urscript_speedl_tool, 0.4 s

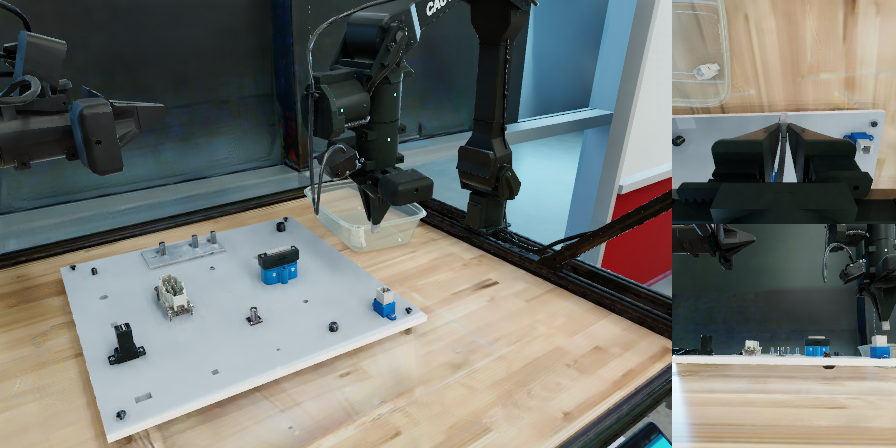R 56 288 695, 0 100 10, 46 8 -88, 8. Camera 402, 0 40 92, 100 0 0

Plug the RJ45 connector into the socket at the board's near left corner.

speedl(in_tool([-0.061, 0.134, -0.007, 0.07, 0.05, -0.10]), a=5)
rq_move(255)
